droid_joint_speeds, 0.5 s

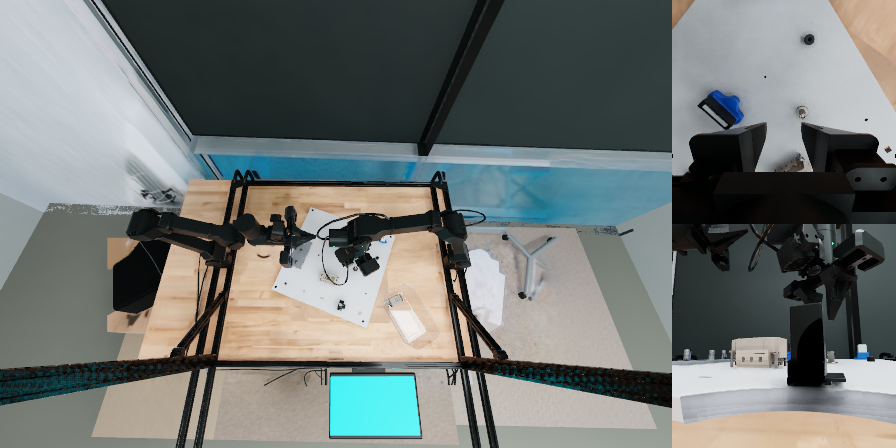R joints 1 116 100 -72 0 -28, 392 9 111, 2 0 -100, -50 87 -1, 36. Camera 467 311 1029, 0 -42 -91, -100 -2 0

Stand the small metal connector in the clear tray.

[0.03, 0.01, 0.00, 0.00, 0.00, 0.01, 0.56]
